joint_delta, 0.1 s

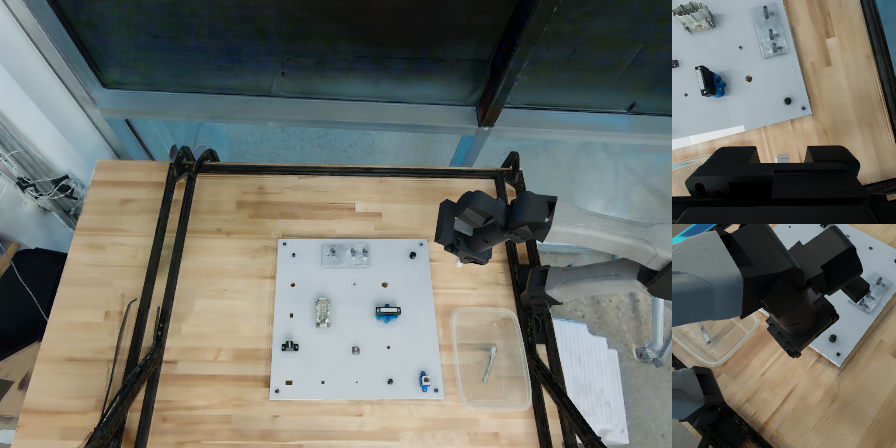R joints -22 64 52 -59 -3 -9, 184 -72 115, 34 -8 -94, -22 -98 0, 16. Camera 499 298 1039, -1 -44 -90, -100 -1 2

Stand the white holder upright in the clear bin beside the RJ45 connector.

R624446480458544619484
